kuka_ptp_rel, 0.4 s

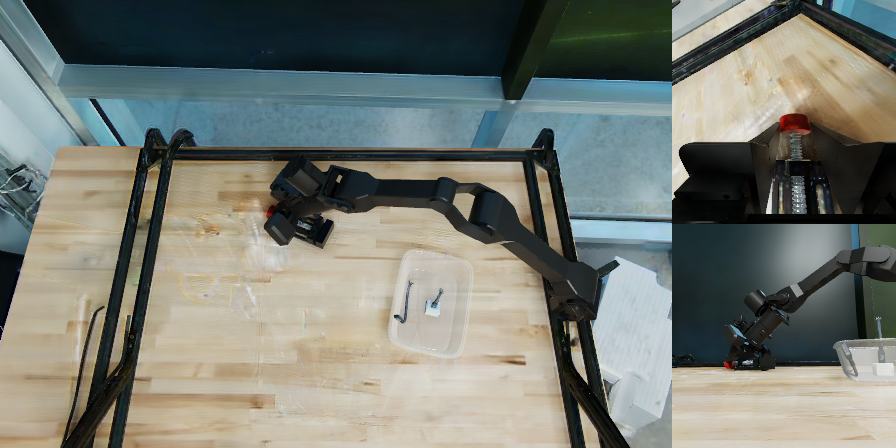R joints -20 146 116 -15 -6 13, 616 -206 26, 69 -15 -70, -41 -88 -23, 33. Camera 474 304 1036, 1 -43 -90, -100 -1 0

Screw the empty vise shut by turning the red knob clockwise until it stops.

PTP_REL {A1 3.68, A2 1.58, A3 3.92, A4 -4.16, A5 13.06, A6 -7.80}
GRIP(27.7)
